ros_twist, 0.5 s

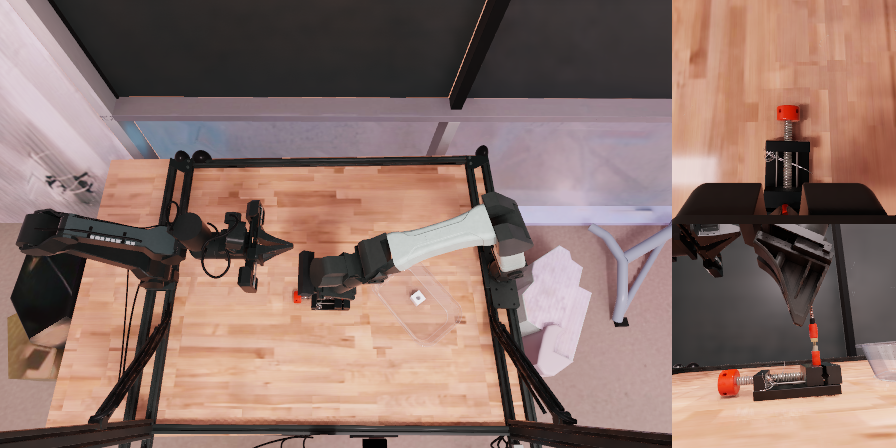R 441 71 99, 46 -1 -89, -1 -100 1, 3. Camera 461 319 1074, -2 -40 -92, -100 1 2

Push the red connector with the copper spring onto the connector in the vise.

twist: {linear: {x: 0.000, y: 0.002, z: -0.020}, angular: {x: 0.01, y: -0.03, z: 0.00}}
gripper: {position: 0.000}
